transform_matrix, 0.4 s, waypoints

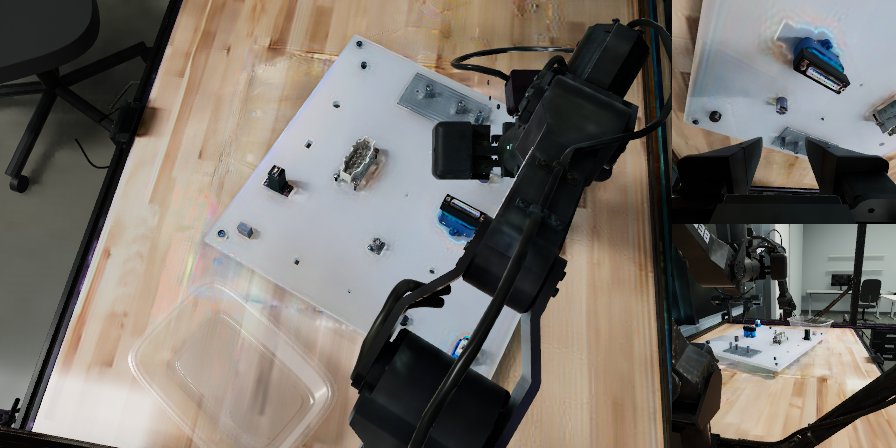R 422 -127 113, 44 8 -89, -17 99 1, 43. Camera 50 10 708, 39 6 -92, 17 -99 1
matrix: -0.883 -0.166 0.439 0.422 -0.144 0.986 0.085 -0.127 -0.447 0.012 -0.894 0.113; gripper: 0.043

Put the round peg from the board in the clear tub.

matrix: -0.934 -0.190 0.302 0.437 -0.176 0.982 0.072 -0.130 -0.310 0.014 -0.951 0.063
